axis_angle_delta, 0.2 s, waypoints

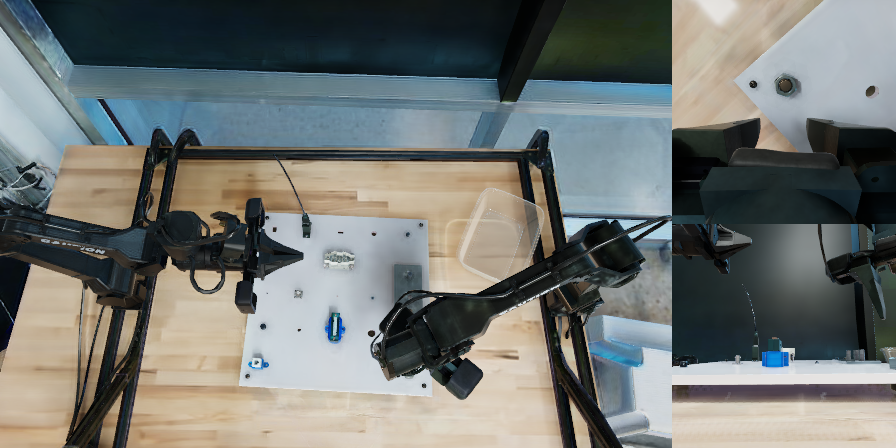R 317 129 103, 1 1 -100, 74 -67 0, 41. Camera 473 291 1042, 0 -42 -91, -100 0 0

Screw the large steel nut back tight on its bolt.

position: -2.9 -2.6 3.4; rotation: -0.33 0.80 0.50 0.2; gripper: 4.2
